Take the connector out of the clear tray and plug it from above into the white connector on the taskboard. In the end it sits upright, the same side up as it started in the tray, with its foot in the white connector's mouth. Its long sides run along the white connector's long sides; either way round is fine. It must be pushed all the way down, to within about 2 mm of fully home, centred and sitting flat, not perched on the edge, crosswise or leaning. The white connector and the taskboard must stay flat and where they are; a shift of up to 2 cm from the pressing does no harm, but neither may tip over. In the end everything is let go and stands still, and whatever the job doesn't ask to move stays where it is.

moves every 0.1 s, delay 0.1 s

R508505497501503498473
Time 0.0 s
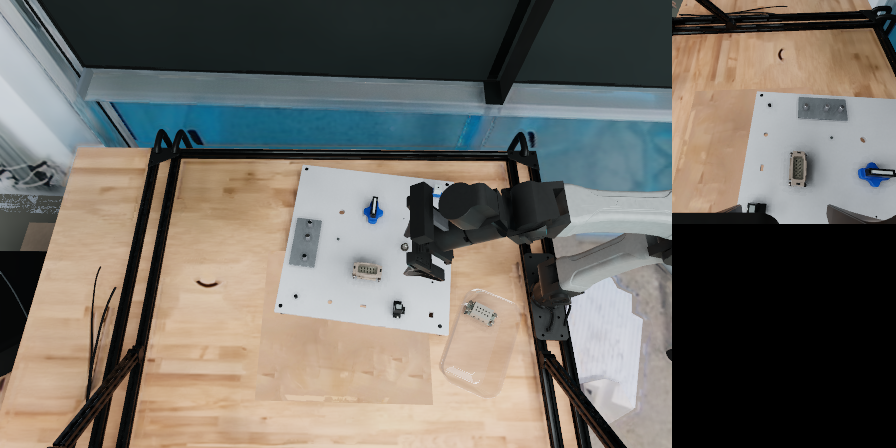C565 R531702329426568504506500600073

R517510494502505496473
R533520490504511491485
R548534486506516485506
R560548487507520479500
R567555492509524475500
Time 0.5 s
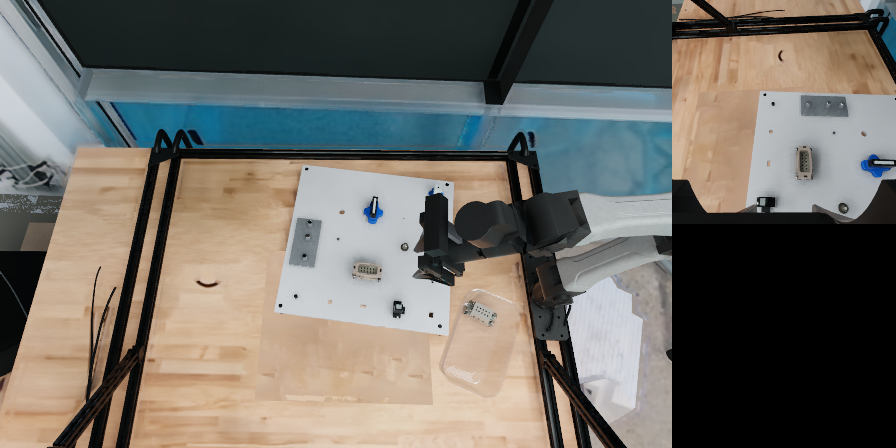C565 R536702323426567509511498599046

R570555497511526475500
R572552499512527476500
R573552501512526477500
R574553502513526478500
R570553503513523480500
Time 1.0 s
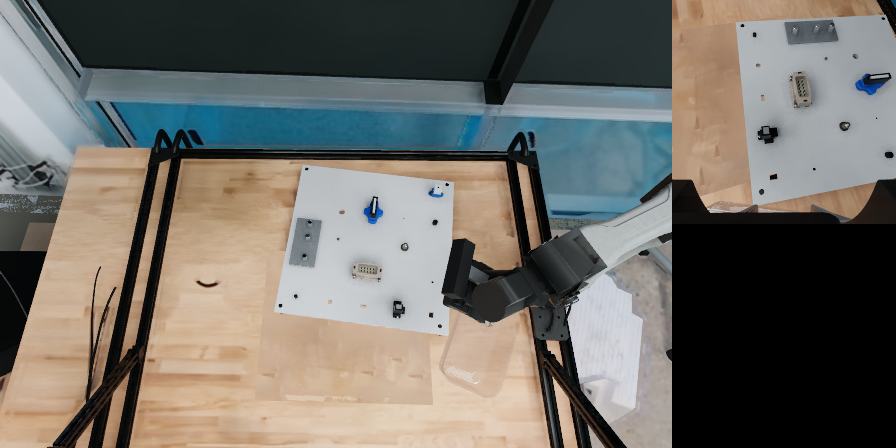C565 R557716313446580526530490595045

R566552503513520483500
R555543506511516488500
R544536507510513492500
R531526510509510494500
R523520511508507495500
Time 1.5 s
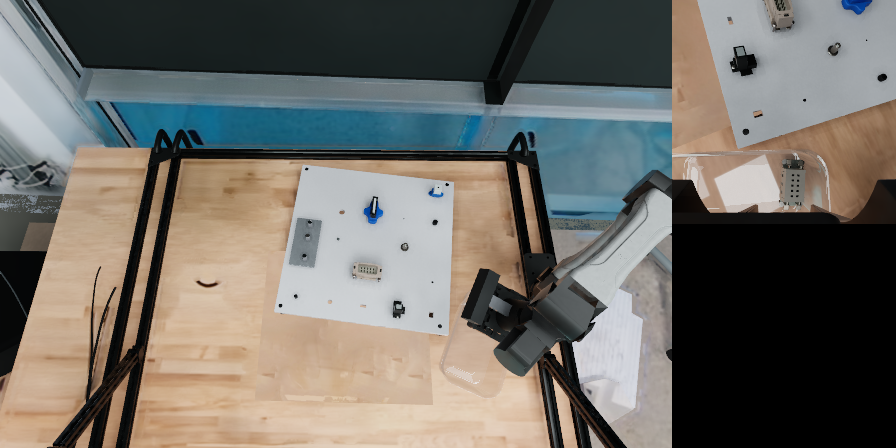C565 R576731308463585537542480589045

R517514513508505496500
R514511513508503495500
R513509514508501495500
R512509515509501495500
R512509515509500494500
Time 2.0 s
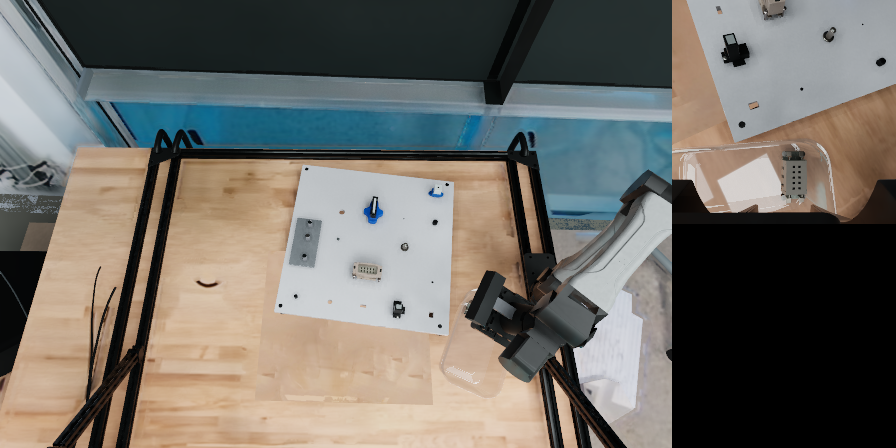C565 R577733308464585538546481587045

R512508515509500494500
R510507512508500495500
R507503508506500497500
R503501505503500499500
R501500503
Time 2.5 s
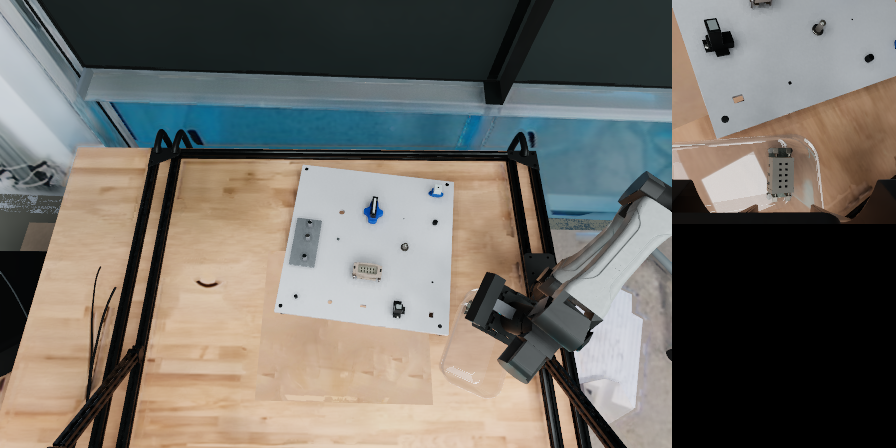C565 R580736310468584544545473585045

hold
hold
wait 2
R498505501
R496510503
R495515504
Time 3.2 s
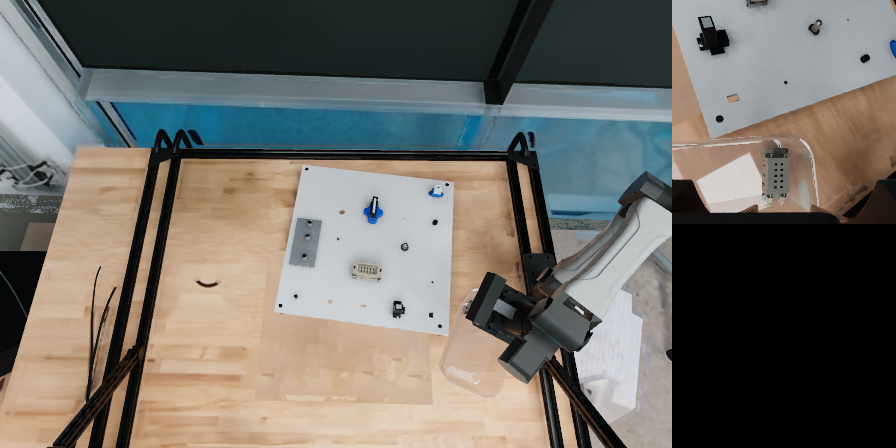C565 R581736312469583546545470584045

R491517502
R488517499496499503500
R486517497495499504500
R486516497495499504500
R487514496496498504500
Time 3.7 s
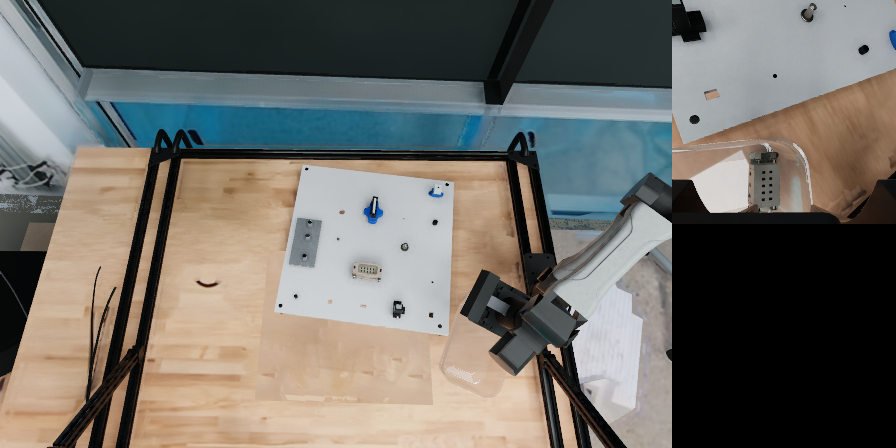C565 R582743316472583548546467583045

R488513496496498504500
R490512496496498504500
R490513495495499504500
R489514491494499505500
R489516490493499505500
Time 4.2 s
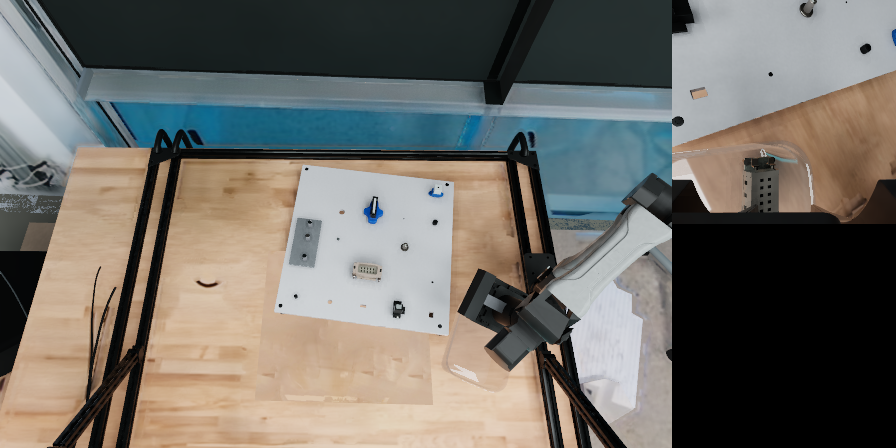C565 R582746319472582550544465583045

R489519490493500505500
R489522489493500505500
R489524489494501504500
R488524487493501505500
R488526487493501505500
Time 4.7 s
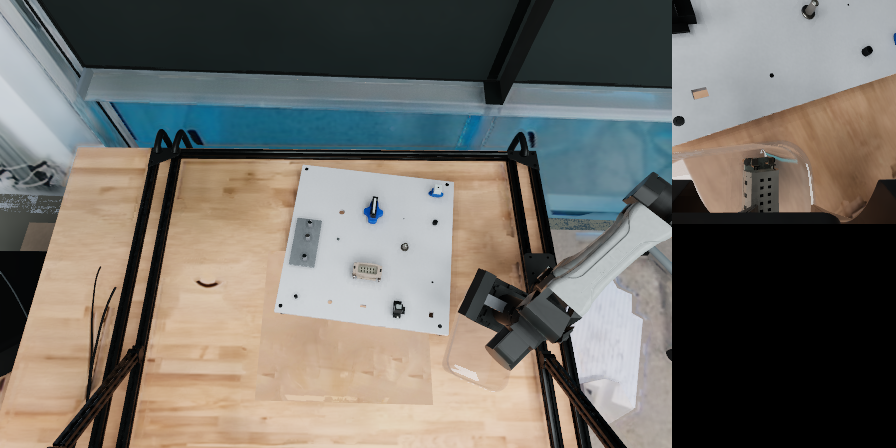C565 R582746319471582549543465583045

R487528486492501506500
R487528486492501506500
R487528486492501505500
R488528486492501505500
R488528485491502505500
R500500500500500500500
R500500500
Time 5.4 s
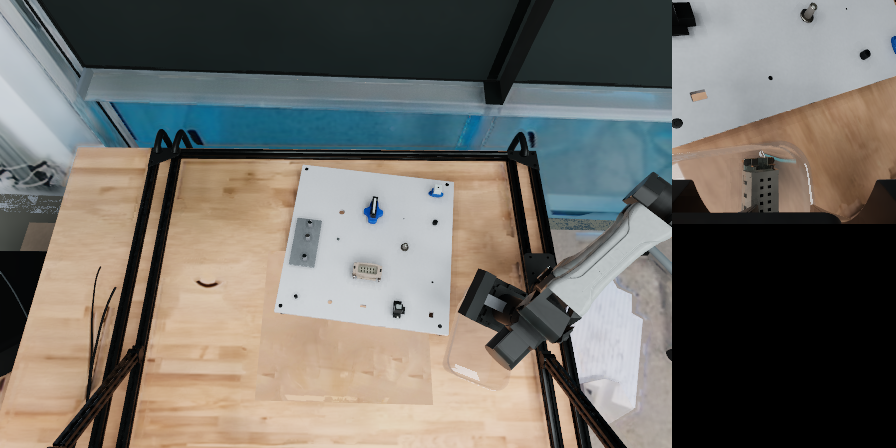C565 R582746320470581550543464583045

R500495500
R499497499
R498497498498500501500
R498496496
R497495495497500501500
R496494493496500501500
R495492491496500502500
R494490489495499502500
R492488487494499502500
R491487484492499503500
R491488484492498503500
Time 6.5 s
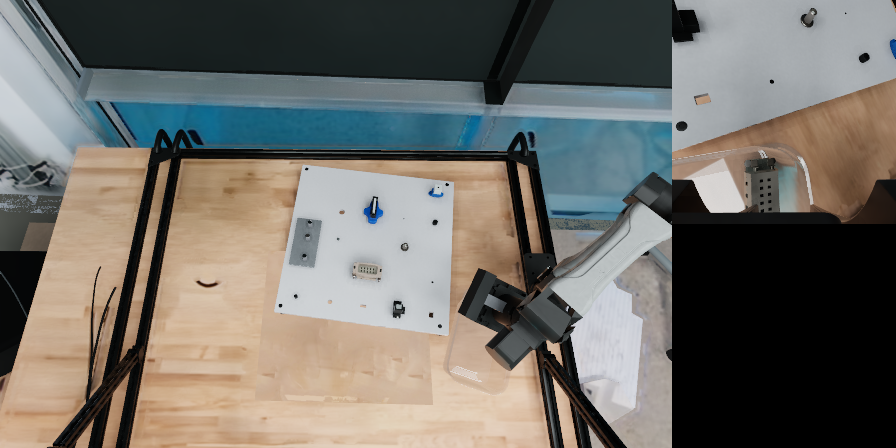C565 R581745319469581550543466583045

R492490483492498502500
R494491485492498501500
R495493486493498501500
R496494488494498501500
R496494488494498501500
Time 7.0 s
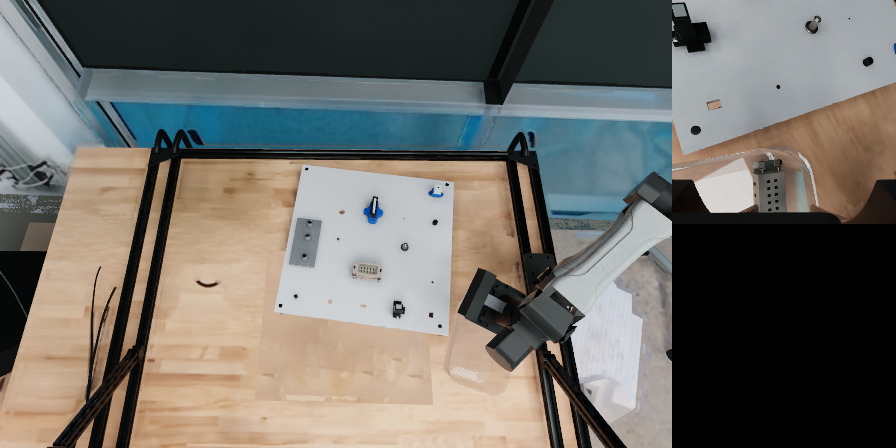C565 R579743317468582548544468584045

R496494488494498501500
R496494488494498501500
R497494490495498501500
R498496493497499500500
R500499497
hold
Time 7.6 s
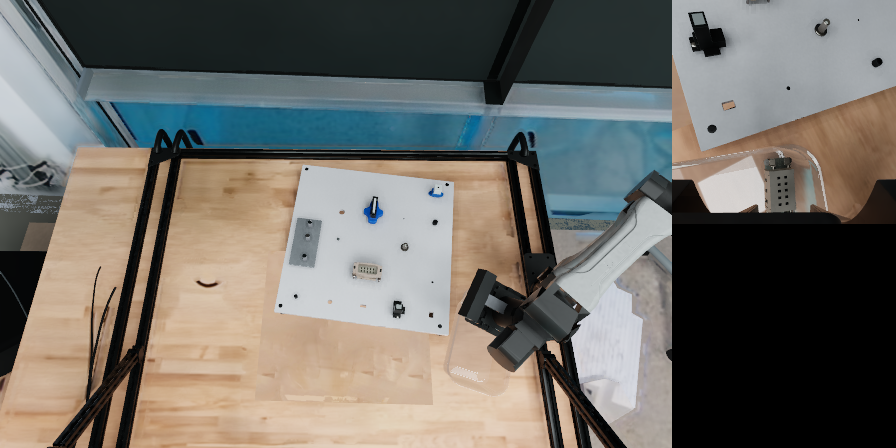C565 R578742315466583543543473586045

hold
hold
R501502502501499499500
R500504502
R500506502
R501507503501498499500
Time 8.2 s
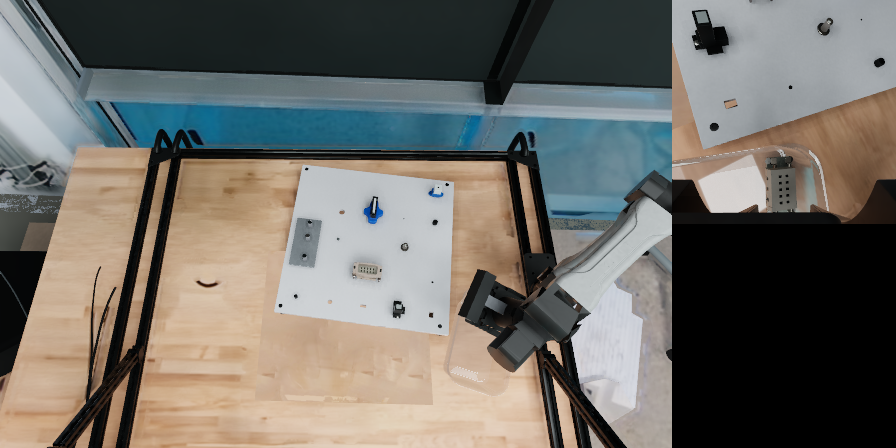C565 R578742314466584543542473587045

R501510504
R501512504501498500500
R500513504
R499513504500498501500
R498513503
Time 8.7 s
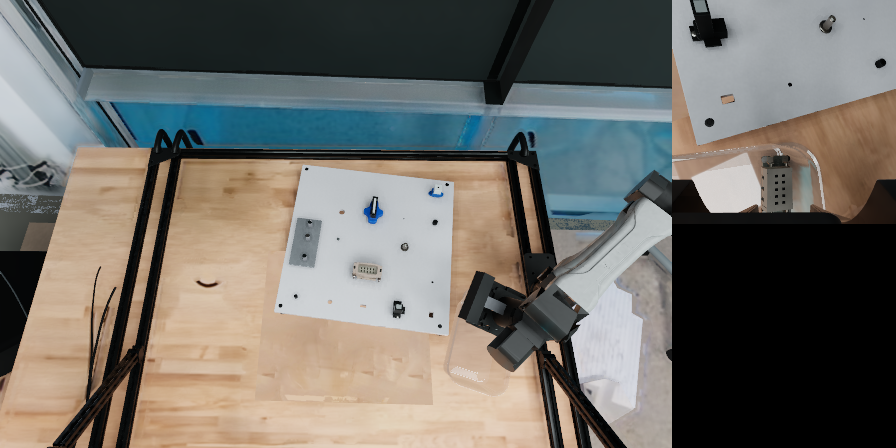C565 R579743315467584543539470587045

R497513503
R497513503
R497512502
R497512503
R498511503
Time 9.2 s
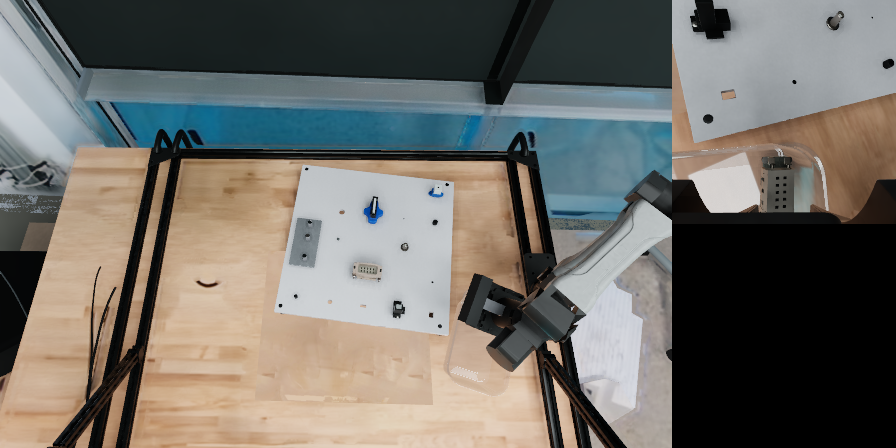C565 R580746316466584543536470588045

R497510503
R497508503
R497507502
R498506502
R498506502
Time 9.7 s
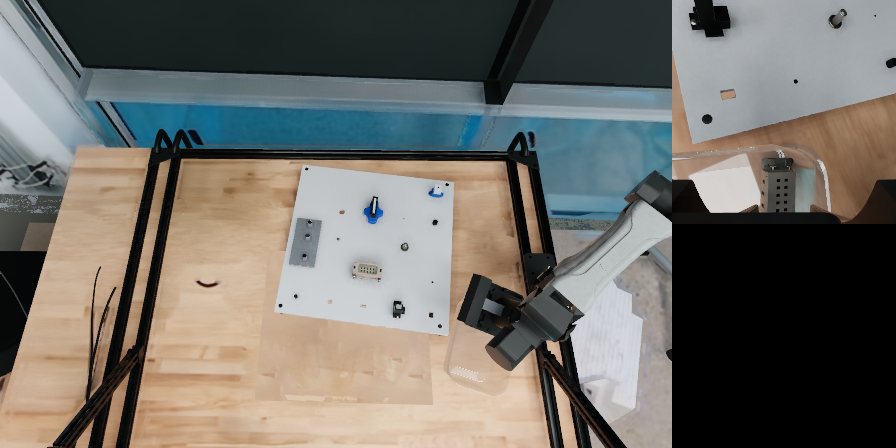C565 R579747316466584542536470588045

R498506503
R498505502
R498503501
R498501500
hold
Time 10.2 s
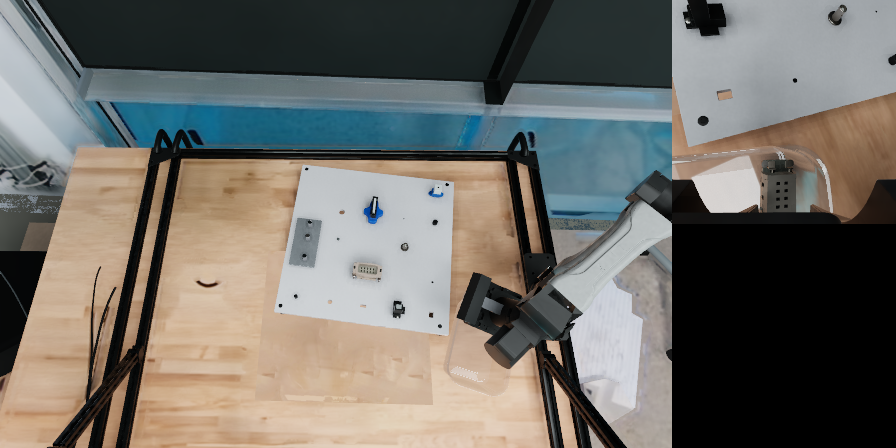C565 R579748316465584542538472588045

hold
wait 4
R500501502
R500503502
R500505502
R499506501
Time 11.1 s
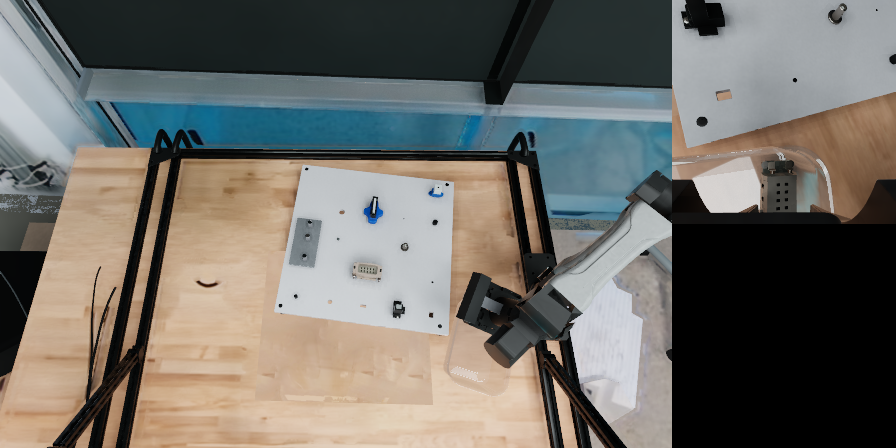C565 R579749317465584542538472588045

R498506501
R498506501
R499507501
R499507501
R500508501
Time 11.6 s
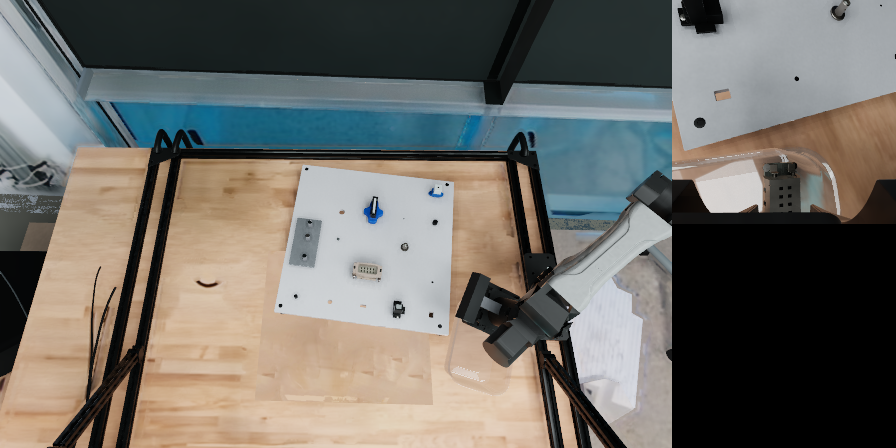C565 R579751317465584541539473588045

R500508502
R500508502502498498500
R500507503502498498500
R501506503502499498500
R501505502502499498500
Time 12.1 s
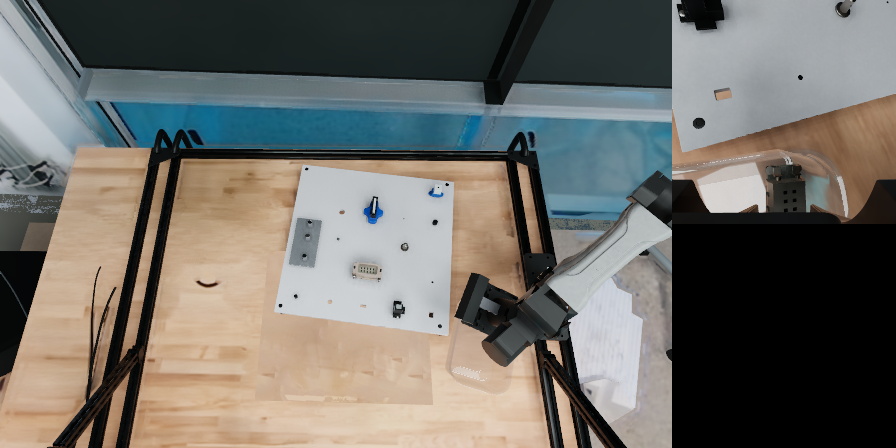C565 R579753317464584540539474589045

R502503502502499498500
R502503502502499497500
R502503502502499497500
R502503502502499498500
R502502501
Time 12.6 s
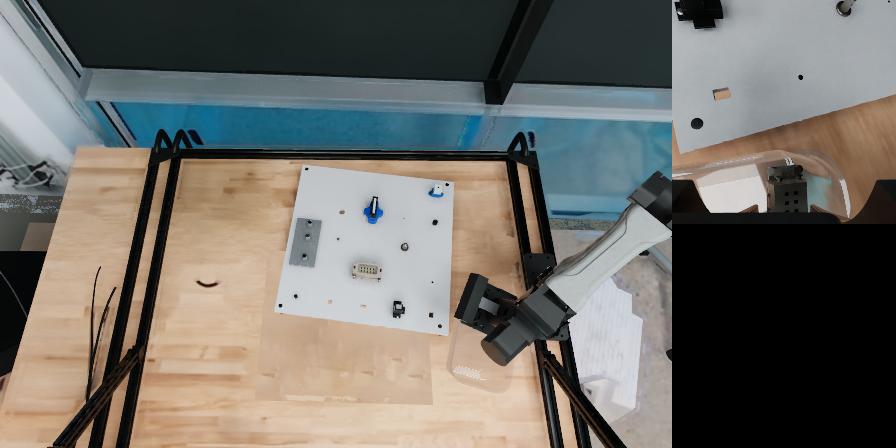C565 R579753317464584541538474589045

R501501501
hold
hold
hold
hold
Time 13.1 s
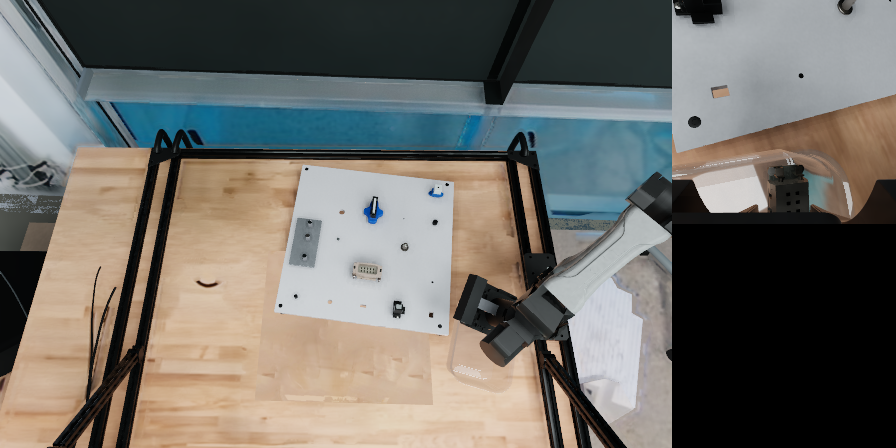C565 R579754317465584541537472588045

R501500501
R501501502
R501501503501500500493
R501501503500500500493
R500500502500500500460
R499499501500500501465
R499499500499501501469
R498499500499501501469
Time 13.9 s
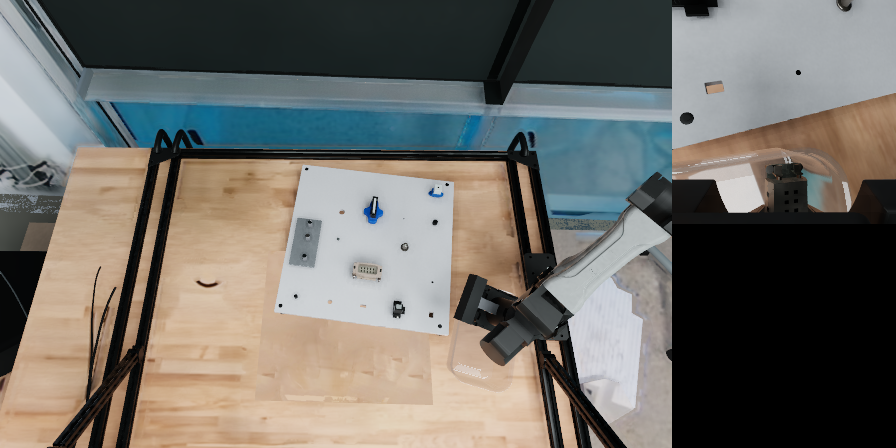C565 R580755318466584542537471588032

R498499500499501501469
R499495499
R500491497
R501485496
R502479495499500502490
R502472493
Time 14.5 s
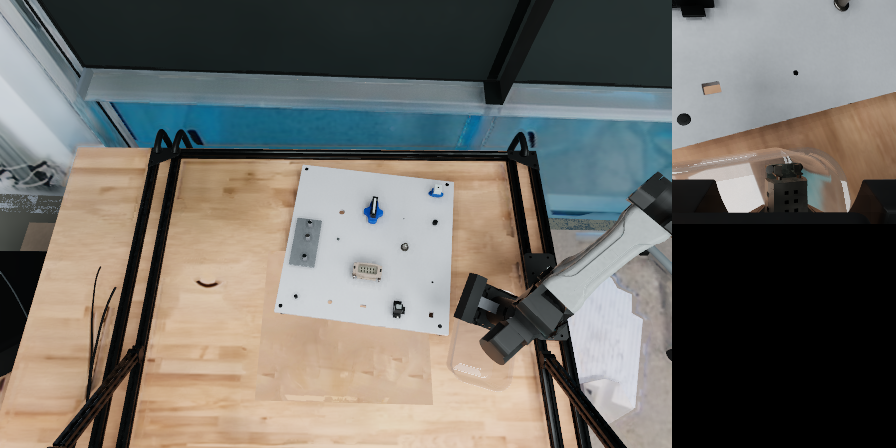C565 R580754319466584543537470588032

R503469492500501503490
R503466492500501504490
R504465495501502504490
R503461497501502504490
R503459499502503503490
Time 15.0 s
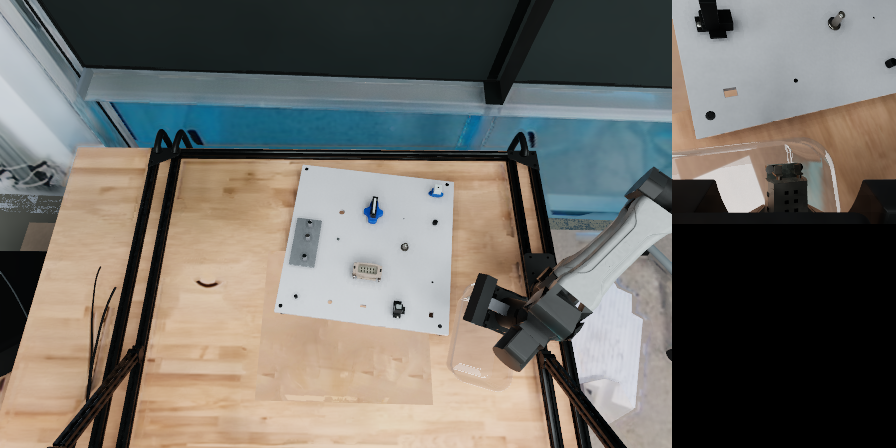C565 R580745315463583541536472589032

R495448502502501503490
R487439506503500502490
R468450516503496499490
R455466527504493495490
R446485534506488491490
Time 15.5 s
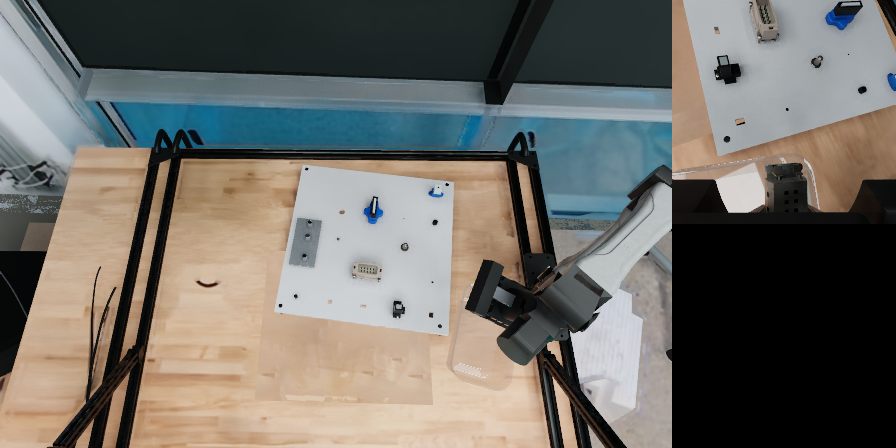C565 R574727317461582542540474588032

R437493527504483490490
R427494518500480492490
R422493516498479495490
R420495516497480496490
R421497517497481497490
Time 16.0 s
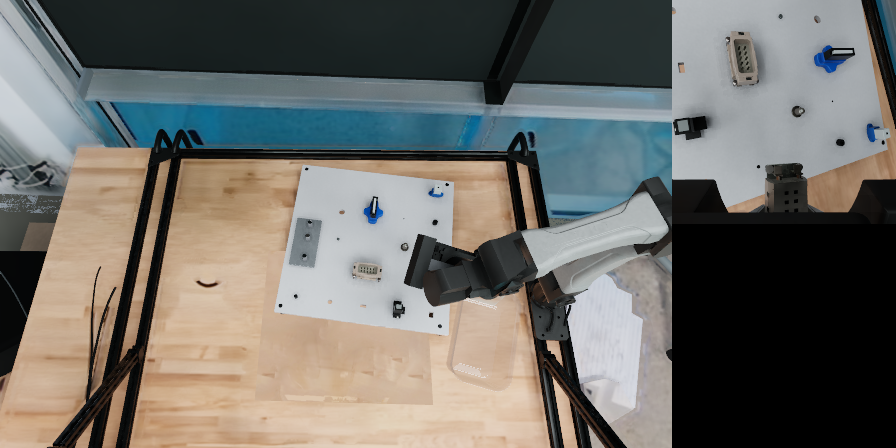C565 R553727332471585545526462589032

R425503517497483498490
R430507516497486499490
R442510512497489500490
R451511508497491502490
R464507503497493503490
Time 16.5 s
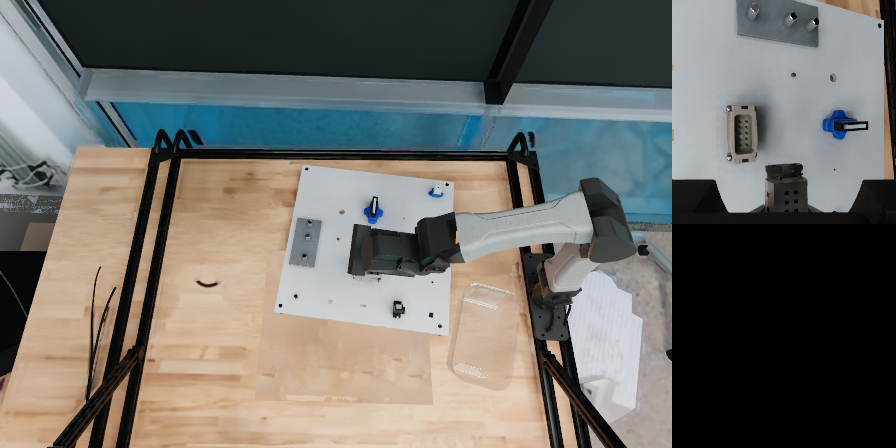C565 R530731342472587541512461591032

R472504500497495504490
R477499498497497504490
R481496497497498505490
R484495496497498504490
R486495496497499504490
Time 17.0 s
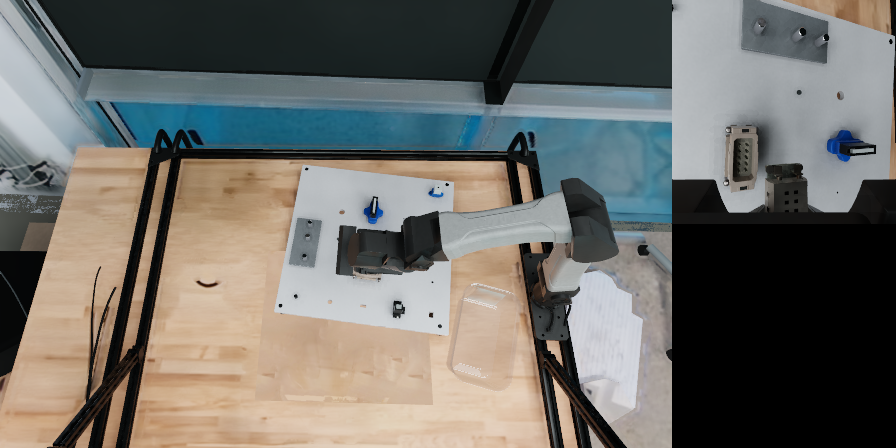C565 R525734343471587539508461592032

R486495496497499504490
R487496496497499504490
R489497497498499503490
R494499498
R497501499
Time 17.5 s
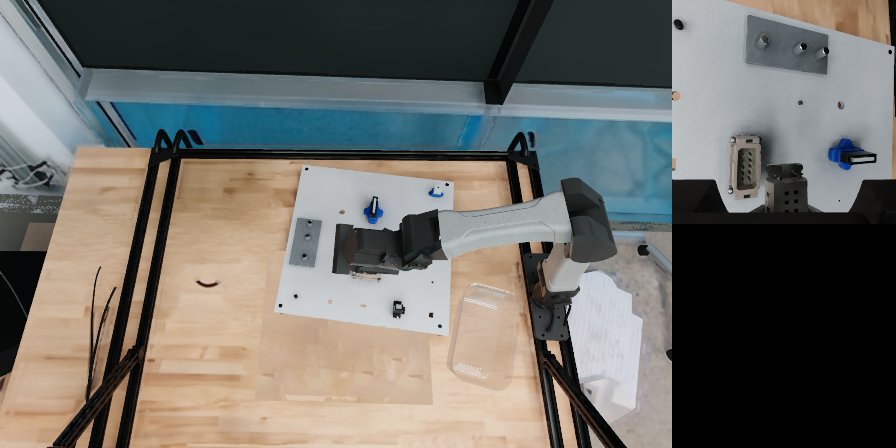C565 R522733343468587537508463593032

hold
hold
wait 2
R498500496501501500490
R496500491502501500490
R495504486504501499490
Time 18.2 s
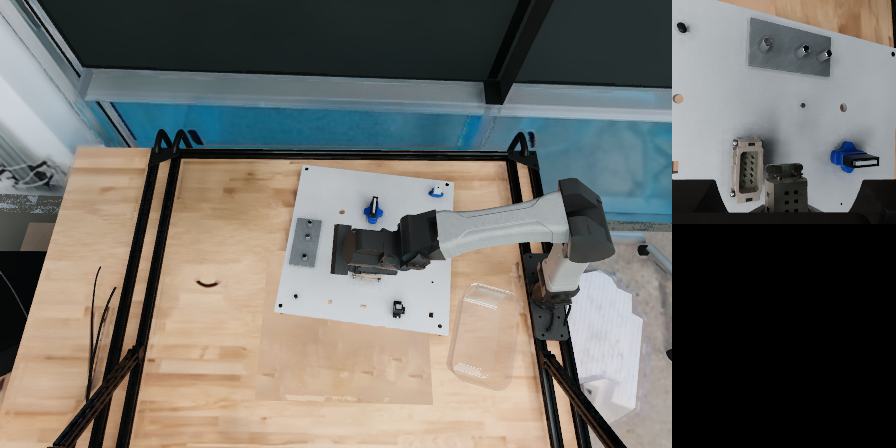C565 R521733342468587537508464593032

R496508484505502498490
R499511486505502498490
R502512492504503499490
R503509498503503500490
R502510500503503500490
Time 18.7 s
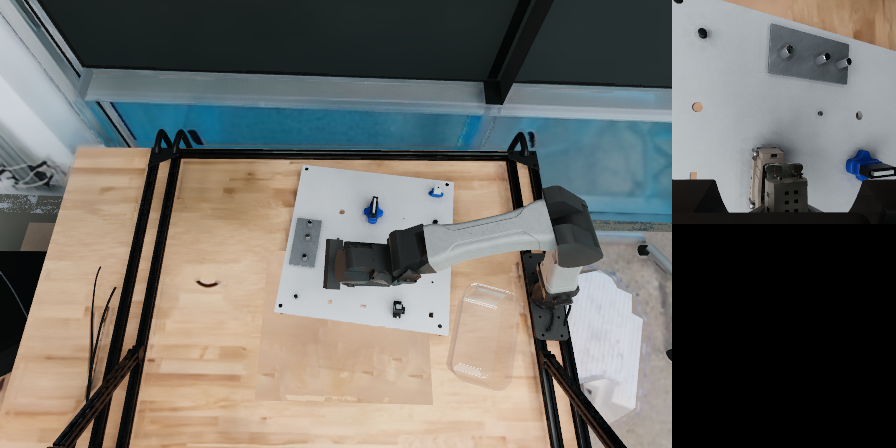C565 R518736338469587537506462592032

R503511499503503499490
R505512498503503499490
R506509499503502499490
R506506499503502499490
R508506499503502498490
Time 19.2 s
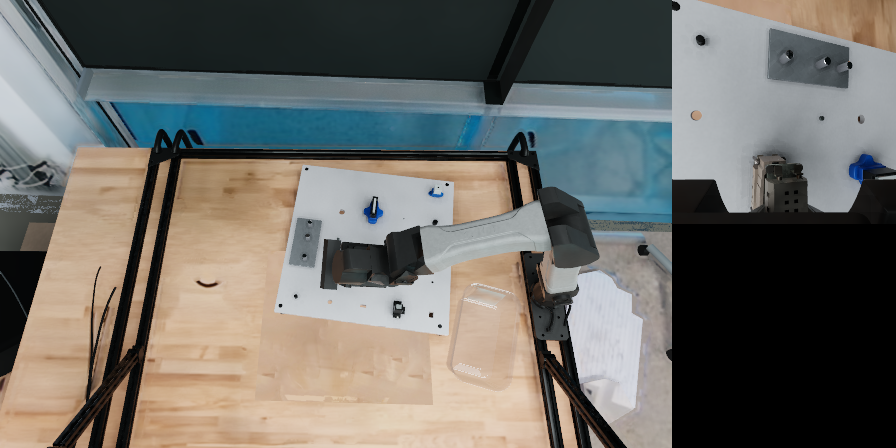C565 R517738337468587538508463592032

R509507499503502498490
R509507499503502498490
R508507499503501498490
R506504500
R503501501
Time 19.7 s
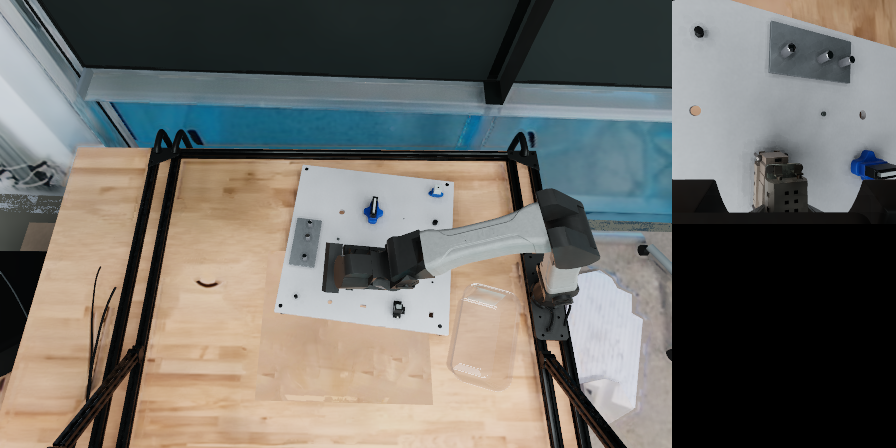C565 R518739337469586540508461592032

hold
hold
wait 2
R500501498500500499490
R500503496500500498490
R498503494
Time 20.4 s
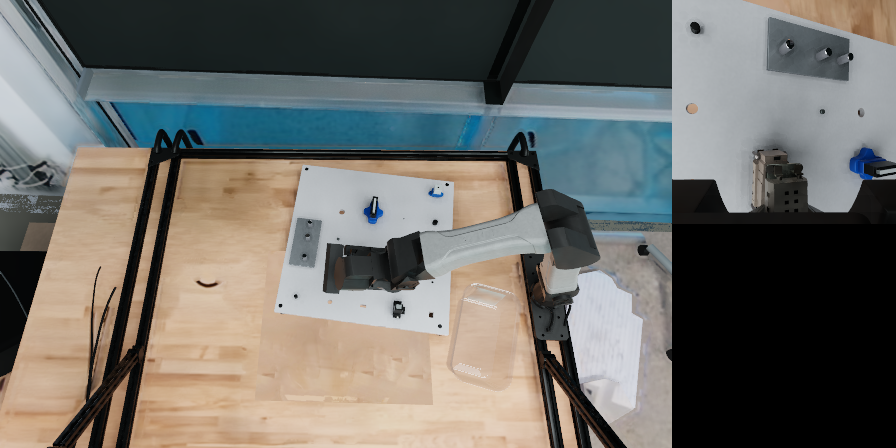C565 R519739337470586541509459591032

R497503492
R496504491
R494504491
R492505492497500498490
R490506492496500499490
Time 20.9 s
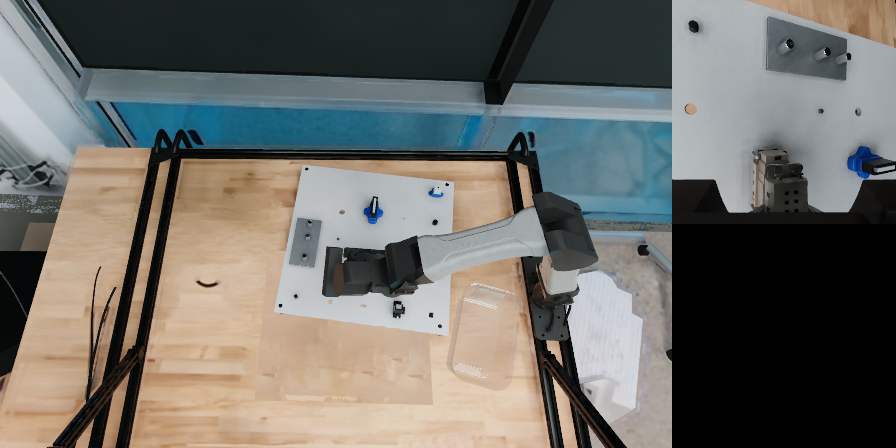C565 R519739337471585544509456589032

R489508493493499502490
R489511494491499506490
R490512496488498508490
R491513496486498511490
R492514497485498511490
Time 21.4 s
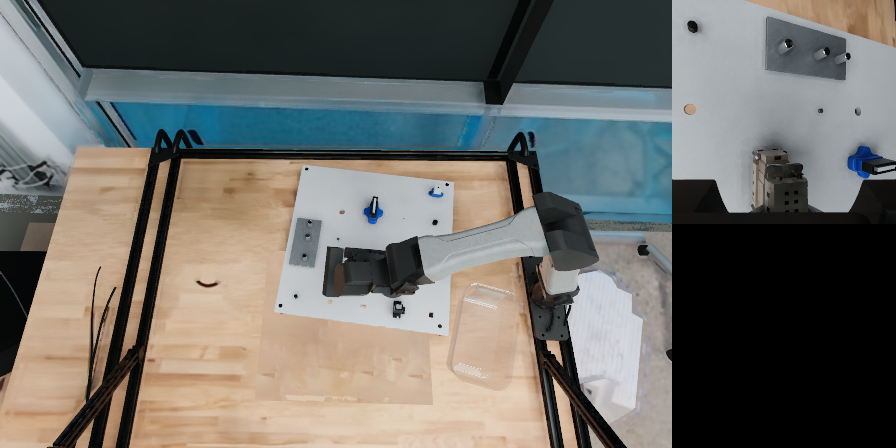C565 R519740337469584544510457590032

R493514498484497511490
R495514498487497507490
R498513499490497503490
R499505499494498500490
R500503499495498500490
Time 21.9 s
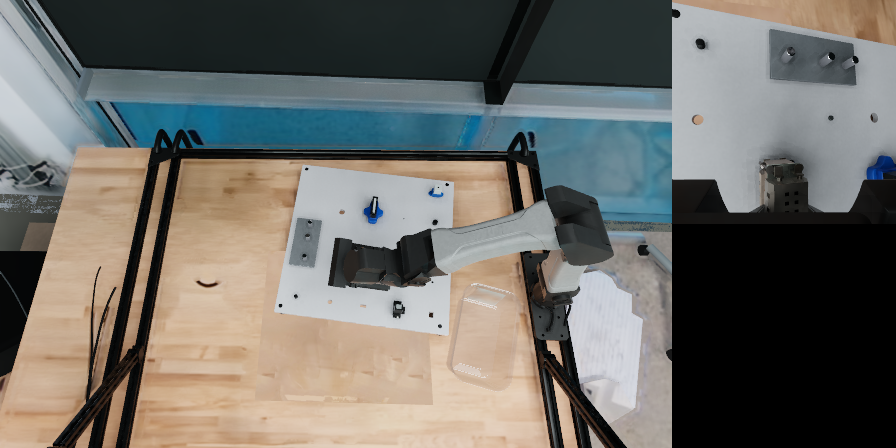C565 R517743337459584535514468594031

R500503499496498500490
R500503499496498500490
R500503499496498500490
R500503499496498500490
R500503499497498500490
R500503499
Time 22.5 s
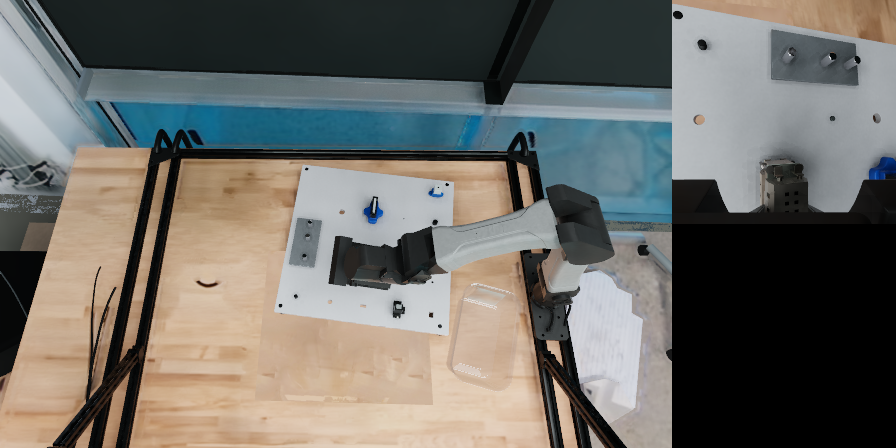C565 R517743337459585533514470594031

R500503499
R500503499
R500503499
R500503499
R500503499
R500503499498499499526
R500503499498499499526
R500503499498499499525
R500502499499499499505
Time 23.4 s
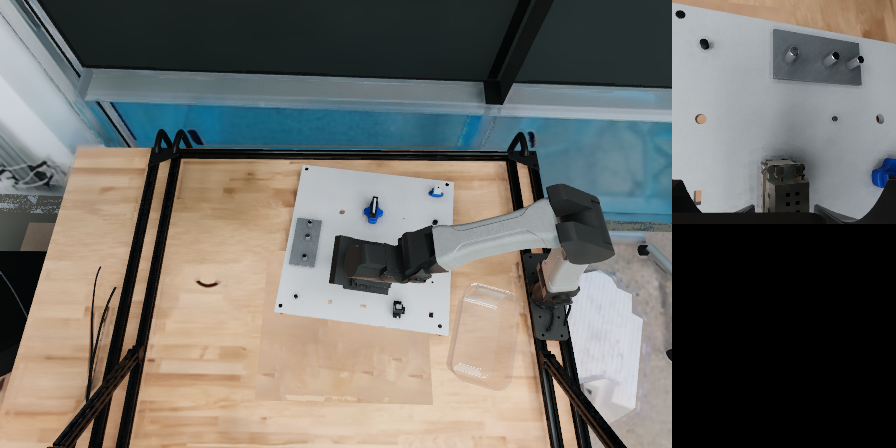C565 R518743337459586531513472595055

hold
hold
hold
hold
hold
R501493499
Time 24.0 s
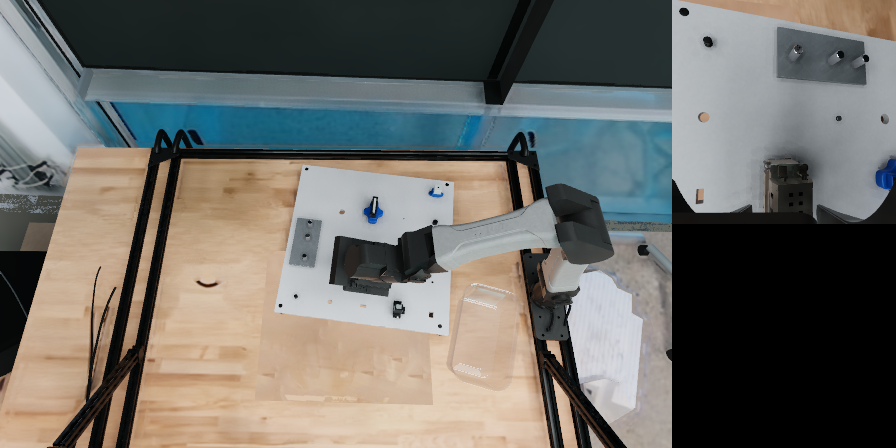C565 R518744336459586530512473595056

R502486498
R507472495
R511459492
R517451491
R521446489
R522450489500501503500
